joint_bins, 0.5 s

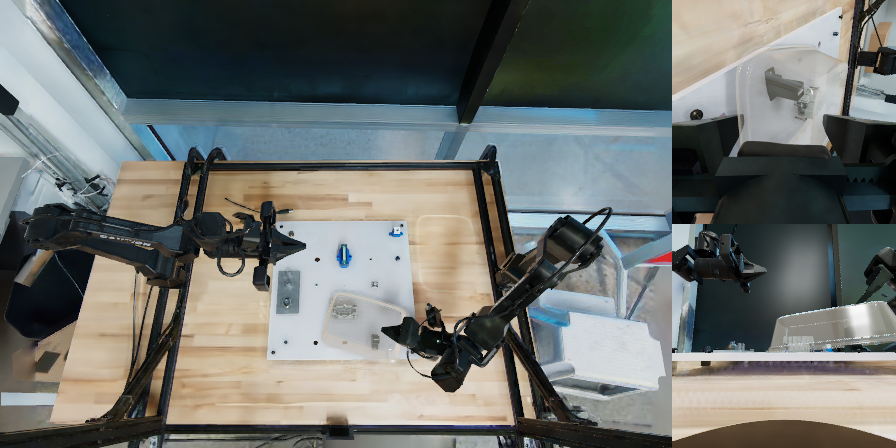R joints 46 96 39 2 50 135, 329 151 74, 80 -26 -55, 53 -14 84, 80. Camera 464 279 1022, 0 -41 -91, -100 1 -1

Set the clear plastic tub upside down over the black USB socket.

134 126 126 122 132 136 255
